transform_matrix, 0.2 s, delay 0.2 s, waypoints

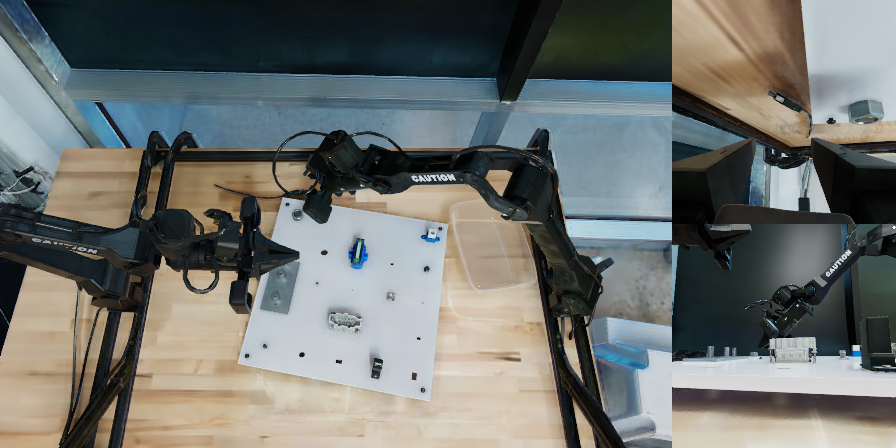R 535 -264 64, 69 -27 -67, 36 93 0, 44. Camera 461 294 1020, 1 -43 -90, -100 0 -1
matrix: -0.625 0.356 0.694 0.535 0.236 0.934 -0.267 -0.264 -0.744 -0.003 -0.668 0.064; gripper: 0.044

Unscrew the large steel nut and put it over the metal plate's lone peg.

matrix: -0.512 0.627 0.587 0.542 0.405 0.779 -0.478 -0.236 -0.757 -0.007 -0.653 0.066; gripper: 0.045
